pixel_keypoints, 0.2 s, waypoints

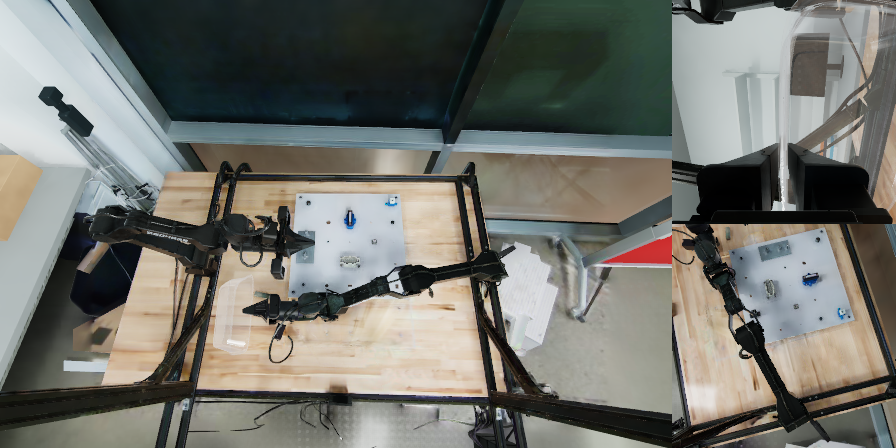R -252 244 872, -98 -5 -20, -20 41 89, 5. Camera 1015, -2 -42 -91

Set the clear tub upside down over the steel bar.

R454629501411628498413631511
